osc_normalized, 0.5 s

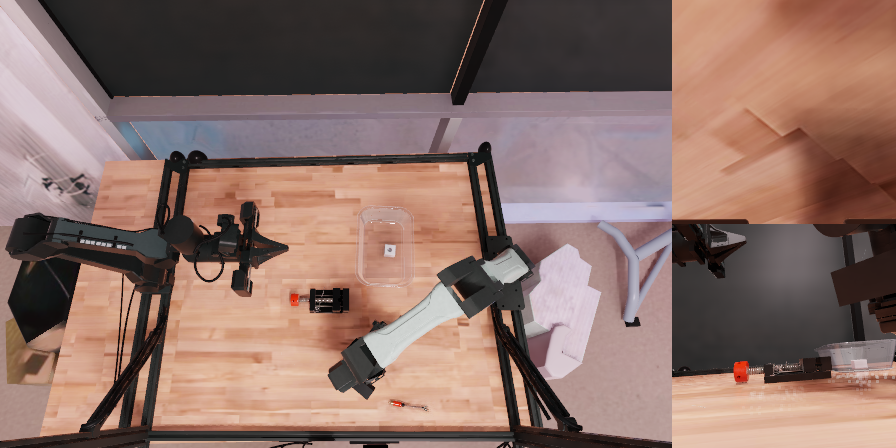R 296 138 37, -26 -30 -92, 77 -63 -1, 8. Camera 441 312 1067, 0 -40 -92, -100 1 0

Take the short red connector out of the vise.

[-0.005, 0.006, -0.053, 0.006, 0.011, 0.000, 1.00]
